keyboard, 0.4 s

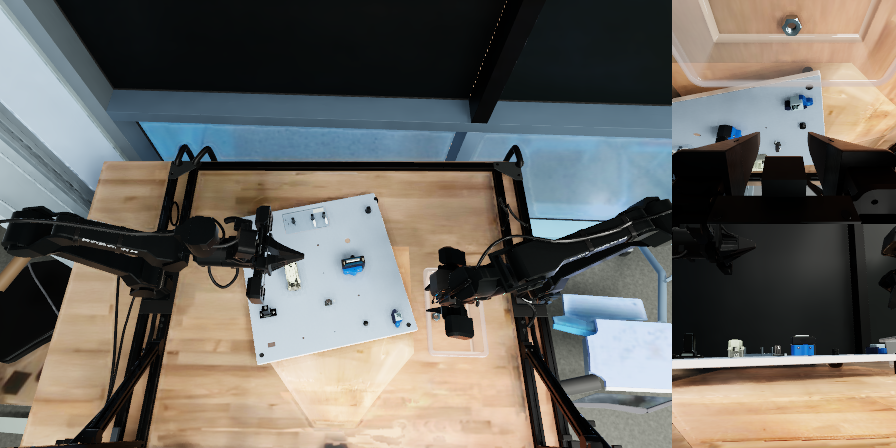R 198 926 255, -58 82 1, -2 -1 -100, 43. Camera 1053, -1 90 43, 100 1 0

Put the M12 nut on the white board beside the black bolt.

> d32 f63 s11 l12 x2
